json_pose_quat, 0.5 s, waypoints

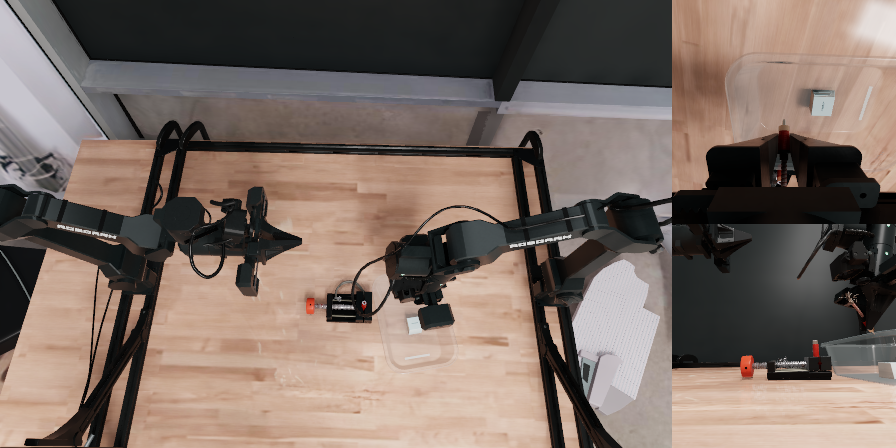R 313 31 93, 22 4 -98, -23 97 -1, 10. Camera 460 326 1039, 2 -43 -90, -100 -3 0
{"arm": {"position": [0.313, 0.031, 0.093], "rotation": [0.110, -0.113, 0.987, 0.008], "gripper": 0.010}}

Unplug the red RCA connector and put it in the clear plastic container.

{"arm": {"position": [0.298, 0.030, 0.027], "rotation": [0.011, -0.129, 0.992, -0.001], "gripper": 0.000}}
